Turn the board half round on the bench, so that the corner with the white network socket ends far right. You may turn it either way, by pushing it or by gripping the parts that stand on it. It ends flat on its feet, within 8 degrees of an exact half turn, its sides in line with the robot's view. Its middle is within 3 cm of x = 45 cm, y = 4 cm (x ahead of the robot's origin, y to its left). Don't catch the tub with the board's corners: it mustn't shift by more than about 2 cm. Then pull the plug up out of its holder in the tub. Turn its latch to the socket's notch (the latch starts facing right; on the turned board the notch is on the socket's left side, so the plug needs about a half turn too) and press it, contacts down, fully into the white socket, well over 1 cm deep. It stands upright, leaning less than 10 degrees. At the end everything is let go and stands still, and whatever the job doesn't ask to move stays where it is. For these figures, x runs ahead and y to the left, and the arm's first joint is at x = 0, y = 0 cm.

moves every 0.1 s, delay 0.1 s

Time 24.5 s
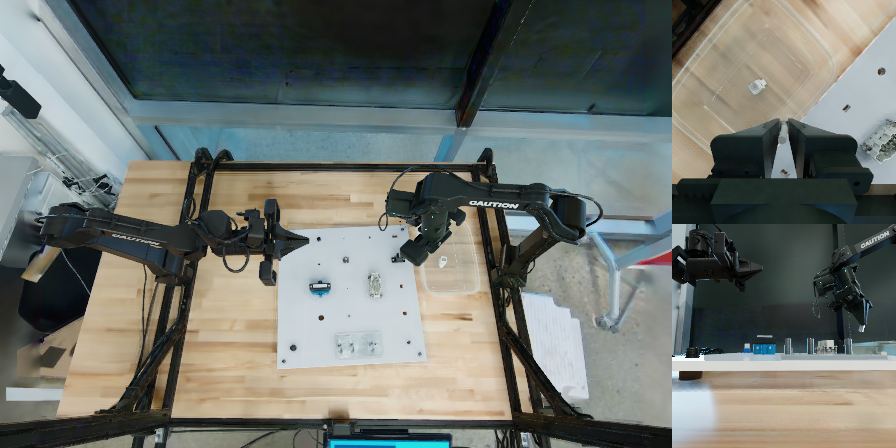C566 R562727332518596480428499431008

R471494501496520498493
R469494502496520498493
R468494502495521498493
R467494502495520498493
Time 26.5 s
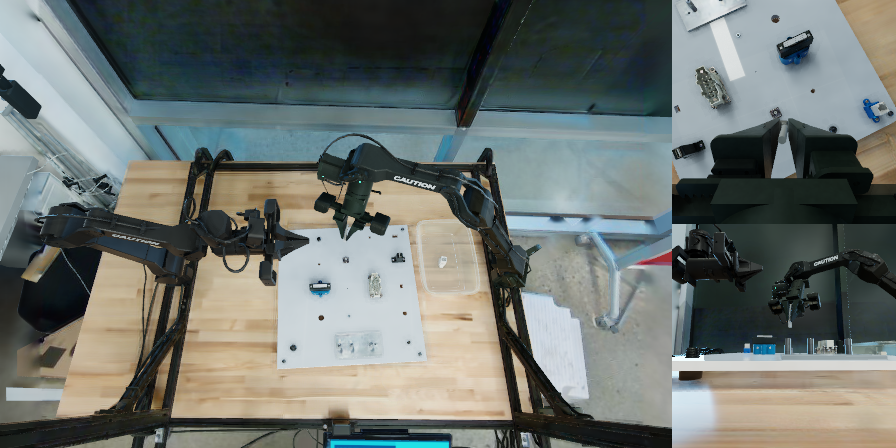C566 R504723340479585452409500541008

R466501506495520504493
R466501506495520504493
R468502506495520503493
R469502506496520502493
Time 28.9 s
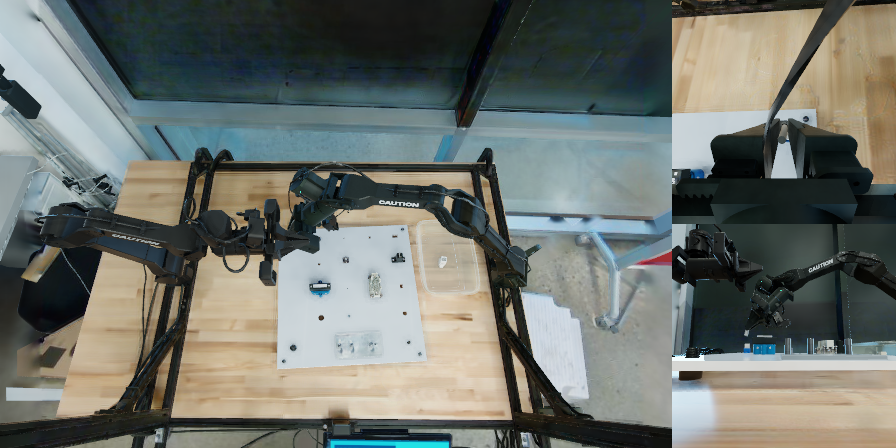C566 R468729349434574487495513599008

R500507502
R501514503
R501515502
R500511501
R500508500
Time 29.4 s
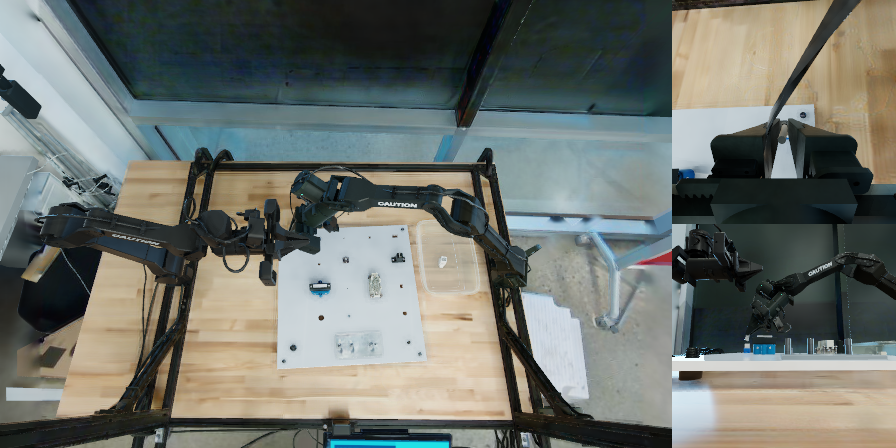C566 R468734350434574487495513599008

R500506499
R500505500
R501502500
R502501501
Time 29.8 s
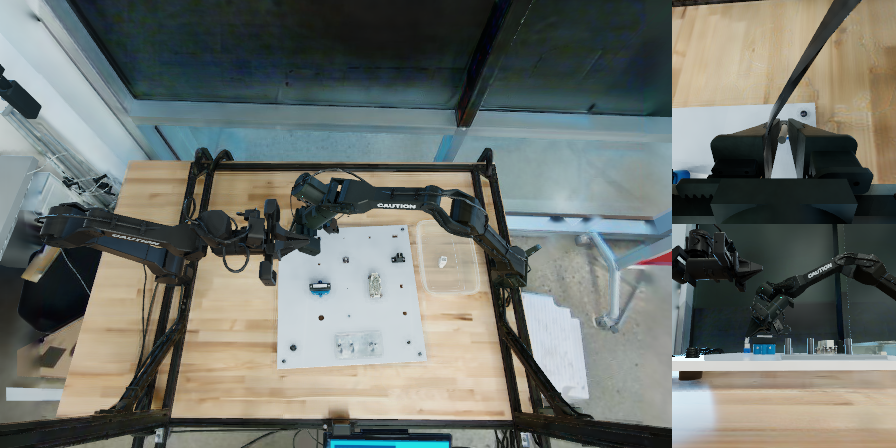C566 R468736350434574487495513599008

R503502502
R503502502
R503502502
R501501503
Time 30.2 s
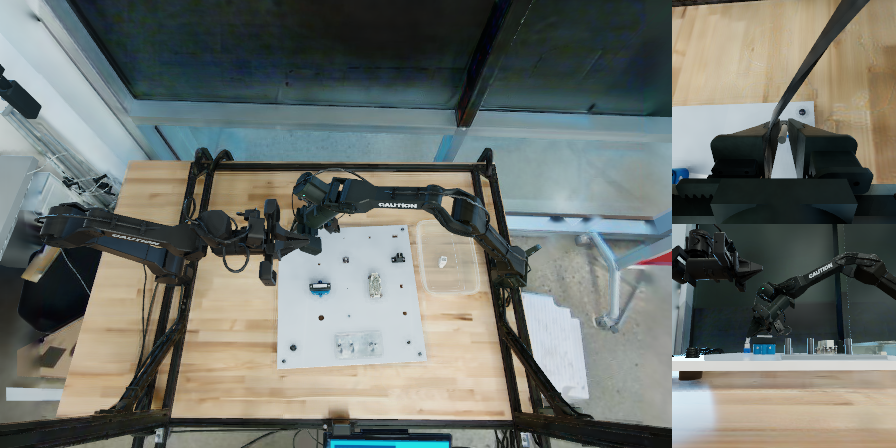C566 R469736350433574487495513599008

R500501504
R500502503
R501503504
R501502501502500498493
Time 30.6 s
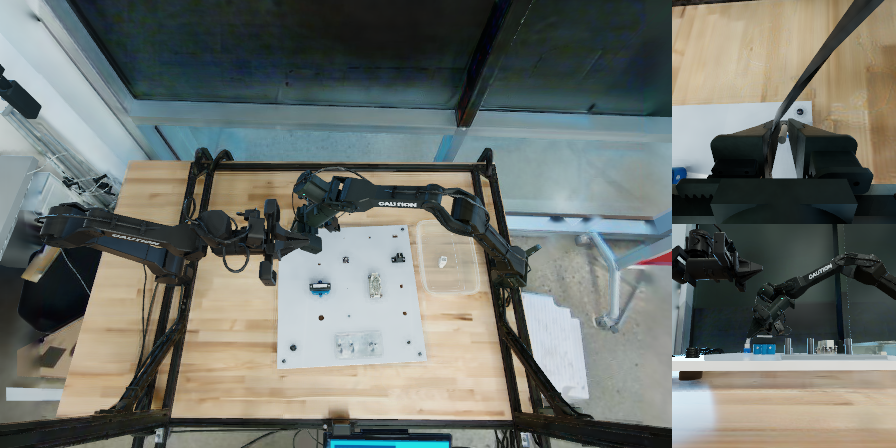C566 R469736351433573487495513599008

R500504499503500497493
R499504498505500496493
R499504498505500495493
R500503499503500497493
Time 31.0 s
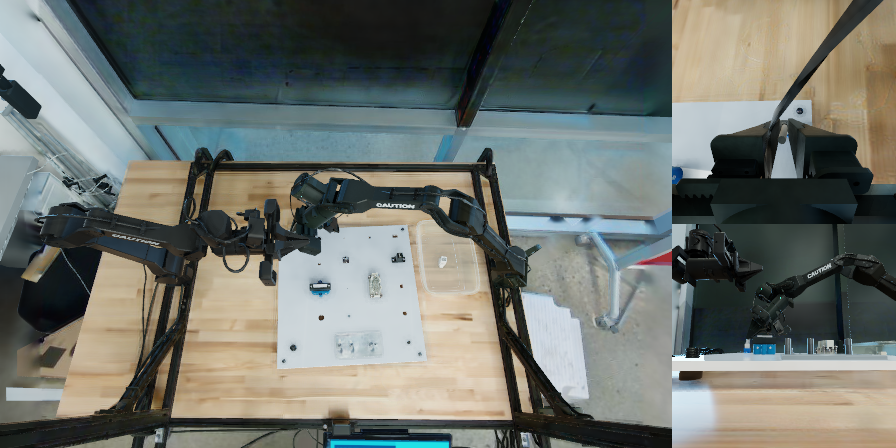C566 R468737351436576489495510599008

hold
hold
hold
hold
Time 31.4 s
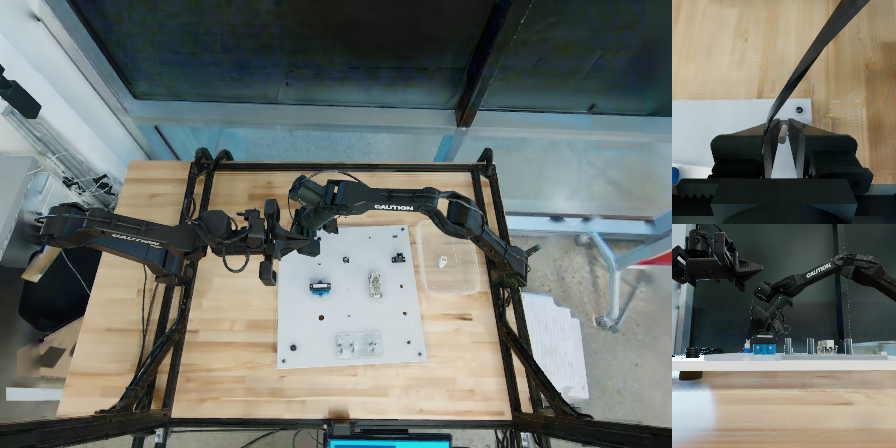C566 R468737351438578492495507600008

R500502499503500497493
R499503498505500495493
R498504498505500496493
R499506499504500497493
R500505500
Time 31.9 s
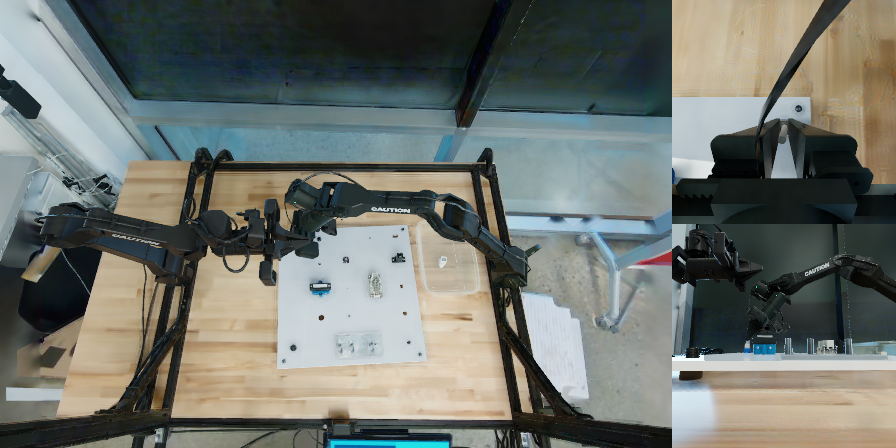C566 R468738350442581496495501600008

R500504500
R500504500
R500503500
R500503500
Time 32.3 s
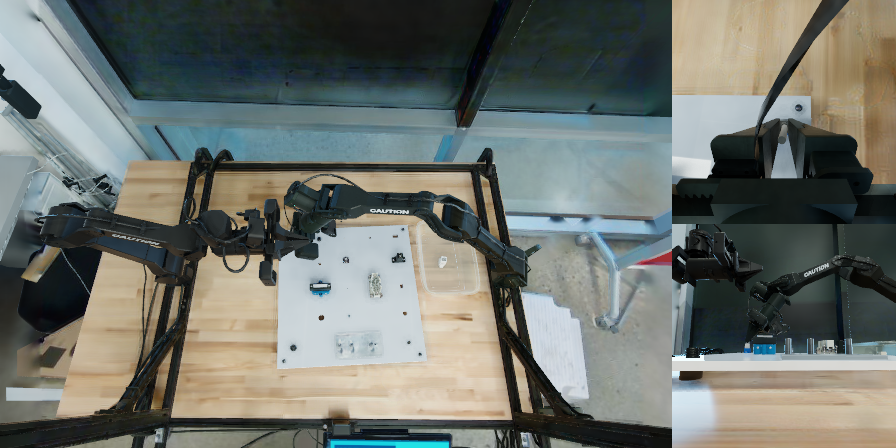C566 R468739350442582497495500600008

R500503500
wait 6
R500499500
R500497500
R500498500500500500518
R500498500500500500518
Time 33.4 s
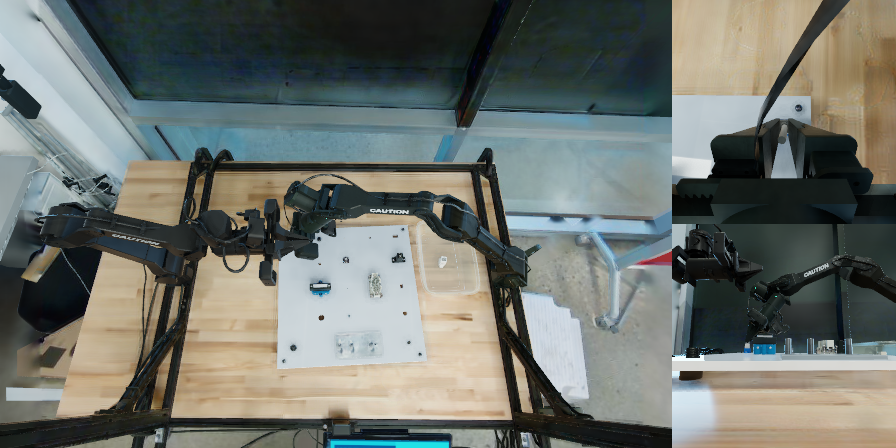C566 R468739350442582497495500600008

R500499500500500500515
R499497500
R499496500
R499496500
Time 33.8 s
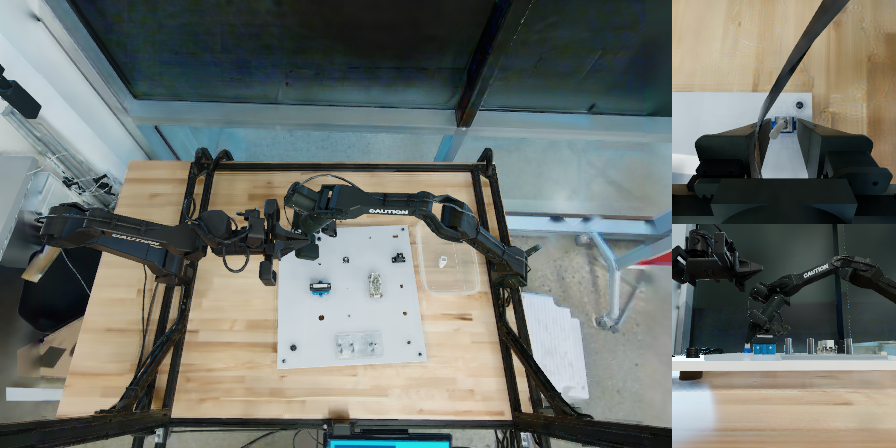C566 R469741350444582497495500600025

R499496500
R507486500500500501506
R515475500500500501506
R524472500500500501508
R527477499500500501506
R526483499
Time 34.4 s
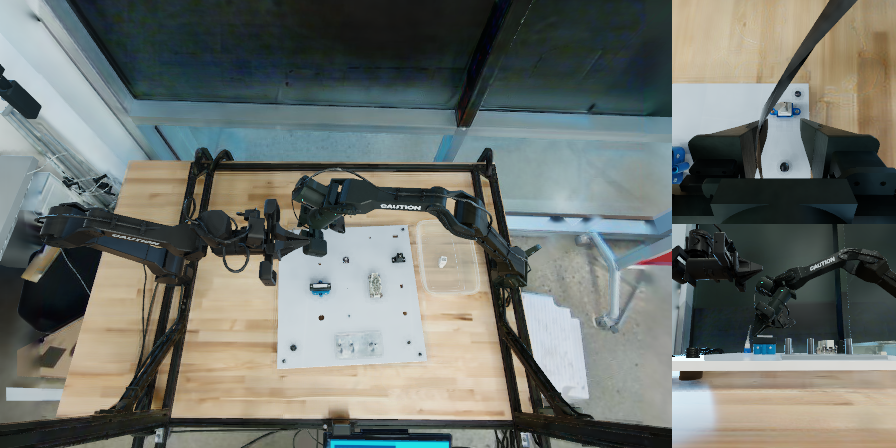C566 R475733350443582497496500600034

R521484500500500501505
R517487500
R513488500
R510490499
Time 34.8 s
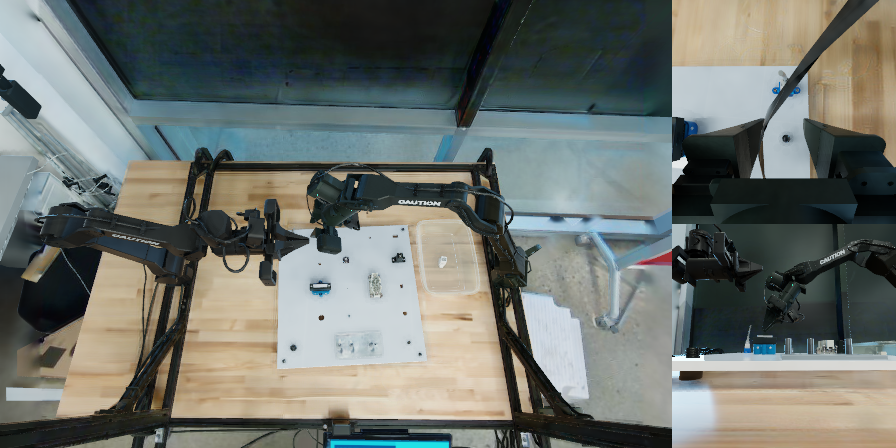C566 R483729350443582497496501600039

R508491499
R507492499
R506493500
R505493500
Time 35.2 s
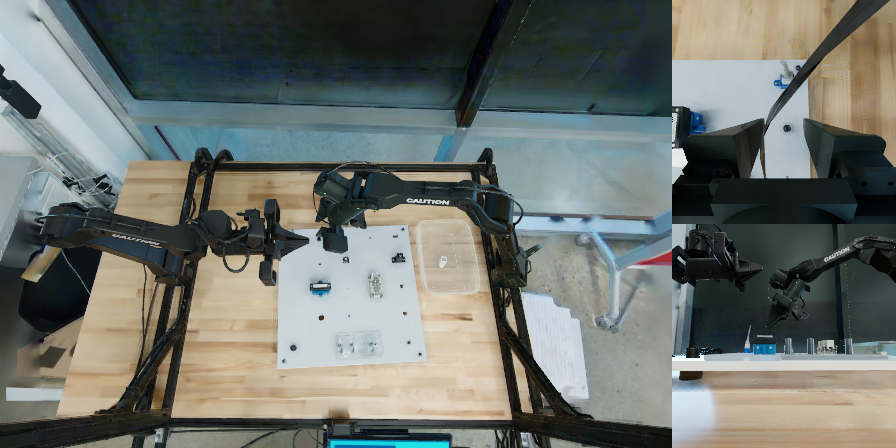C566 R487727350443582497496501600039

R504493500
R505494499
R504494499
R502495500
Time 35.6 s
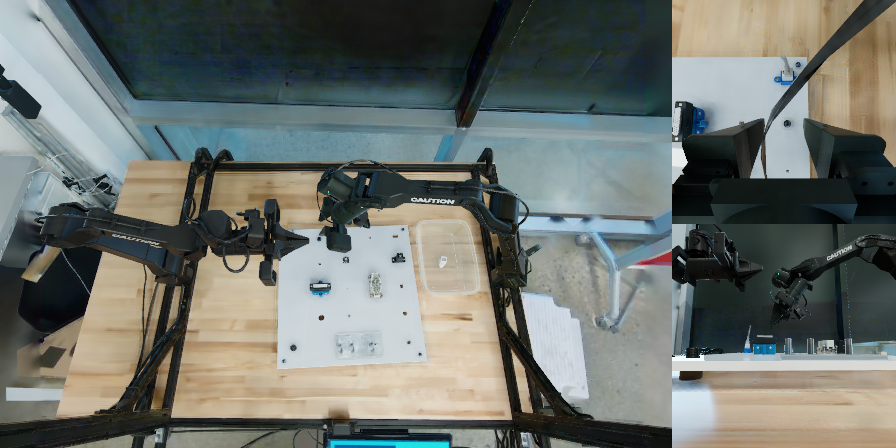C566 R489726350443582497496501600039

R500496500
R499496500
R499496500
R499497500
R500498500
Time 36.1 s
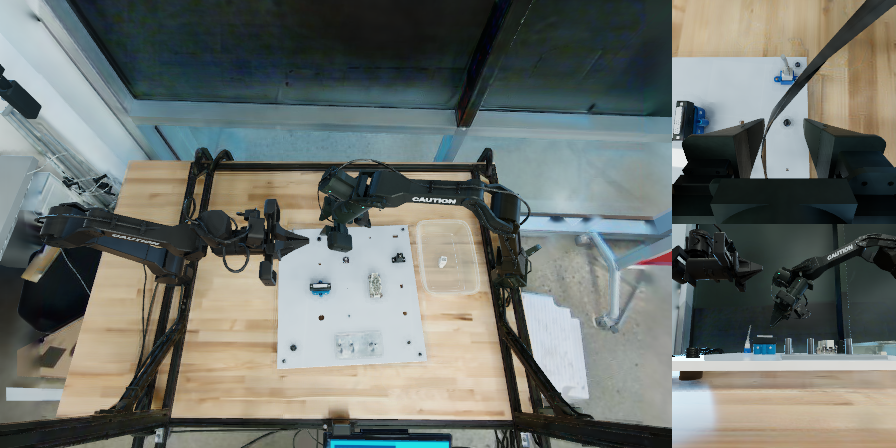C566 R490725350443582497496501600039

R500497500
R500498500
R499497500
R499497500
R499497500
R499497500
R500498500
R499498500
R500498500
R500498500
R499497500
R499497500
R499498500
hold
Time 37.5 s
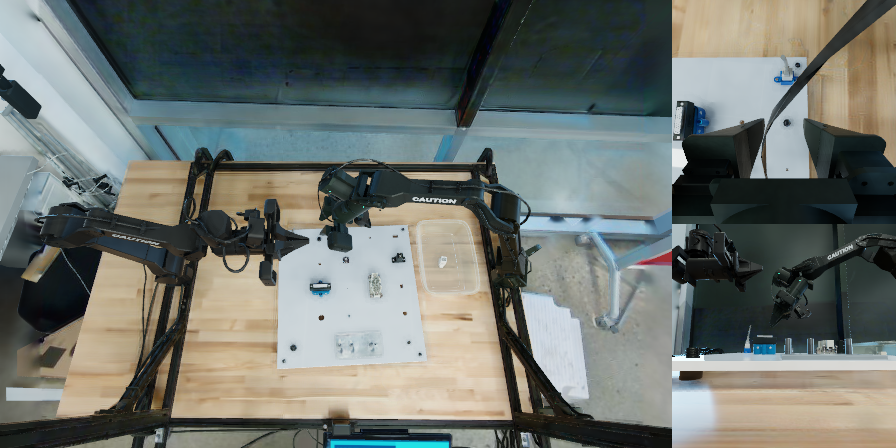C566 R490725350443582497496501600039

R500498500
R500498500
R500498500
R500498500
R499497500
R499497500
R499498500
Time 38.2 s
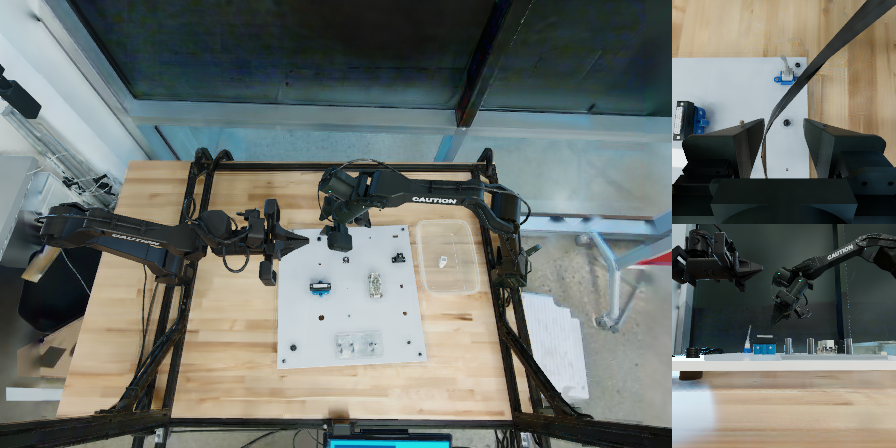C566 R490725350443582497496501600039

done
